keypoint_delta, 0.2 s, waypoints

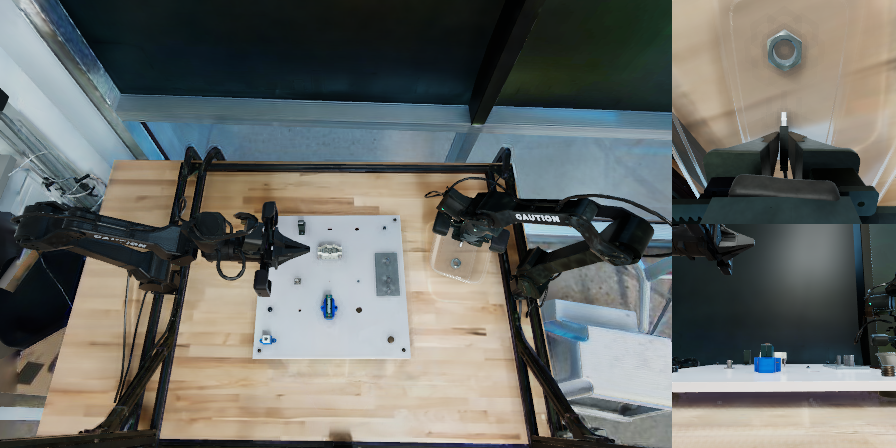R 346 1026 438, 7 98 20, -94 0 34, 7. Camera 1050, 0 91 42, 100 0 0

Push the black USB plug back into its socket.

R502479497487500510501499504
